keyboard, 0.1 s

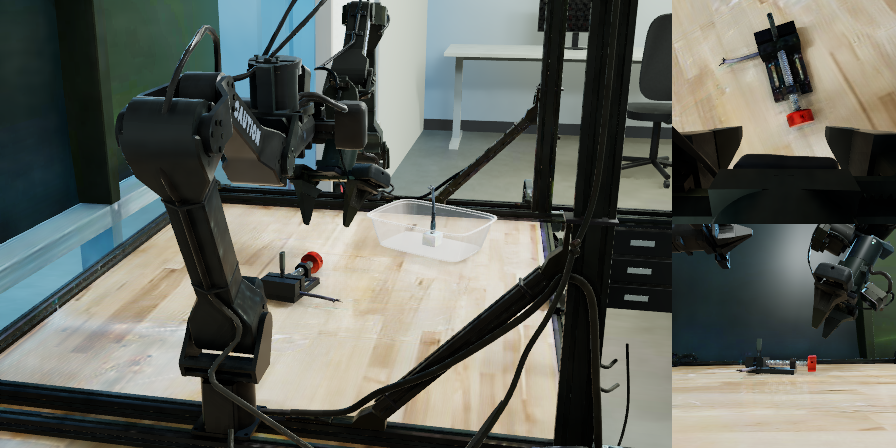R -15 396 1295, -19 86 -46, -80 14 59, 78. Camera 489, 0 30 95, 100 0 0

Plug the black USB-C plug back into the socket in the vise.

> d14 r7 w9 k2 e9 l4 x10
